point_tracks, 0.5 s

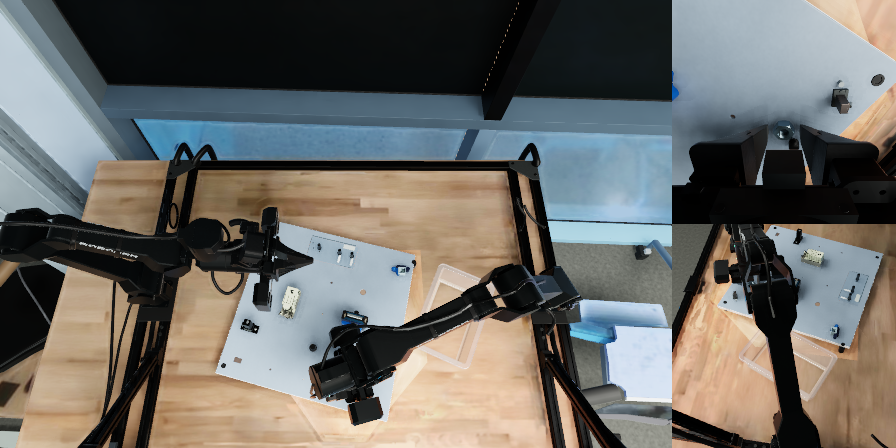R 26 325 952, -19 46 87, 25 88 -41, 31. Camera 1046, -1 -43 -90
0: (361.8, 367.3, 0.848)
1: (345.2, 365.9, 0.963)
2: (351.5, 390.4, 0.942)

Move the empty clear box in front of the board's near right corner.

0: (385.0, 359.0, 0.817)
1: (369.4, 356.1, 0.935)
2: (372.7, 384.4, 0.910)
